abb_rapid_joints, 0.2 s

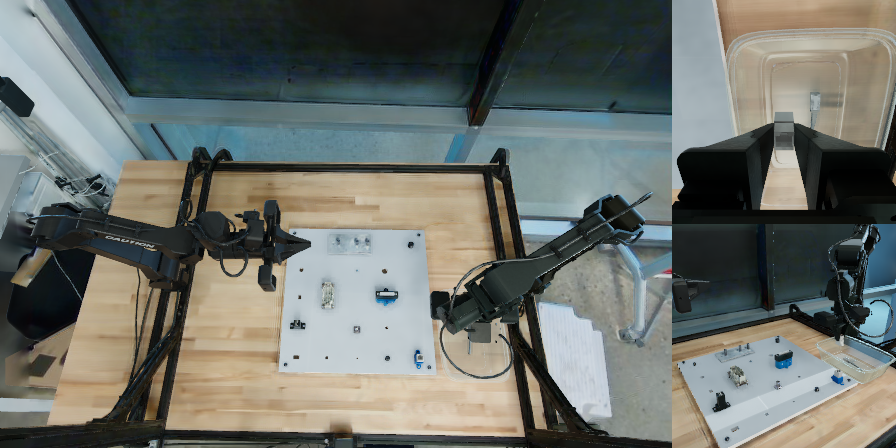R joints 29 75 52 -67 0 -59, 175 96 101, 0 0 -100, -100 3 0, 16. Camera 467 306 1038, 2 -43 -90, -100 -2 -1
MoveAbsJ [29.4,74.9,51.6,-66.6,0.4,-58.9], vmax, fine, tool0;
g_MoveTo 15.6;

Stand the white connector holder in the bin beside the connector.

MoveAbsJ [33.1,77.7,47.9,-59.7,-0.2,-55.0], vmax, fine, tool0;
g_MoveTo 0.0;
